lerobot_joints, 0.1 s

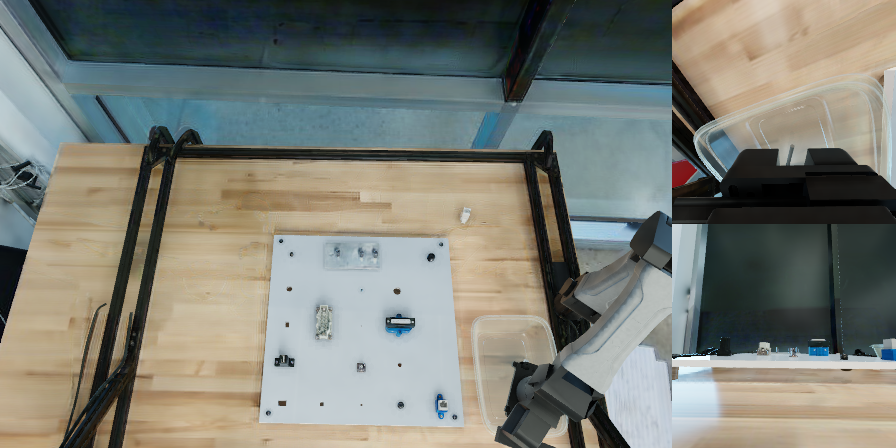R joints 53 90 51 -56 -2 -17, 115 140 33, -9 -6 -99, 94 -34 -7, 6. Camera 484 285 1009, 0 -42 -91, -100 -2 1
{"j1.pos": 52.7, "j2.pos": 90.3, "j3.pos": 50.5, "j4.pos": -56.3, "j5.pos": -2.1, "j6.pos": -17.5, "grip.pos": 8}

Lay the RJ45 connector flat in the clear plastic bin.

{"j1.pos": 53.9, "j2.pos": 90.0, "j3.pos": 49.9, "j4.pos": -55.6, "j5.pos": 0.9, "j6.pos": -17.9, "grip.pos": 0}
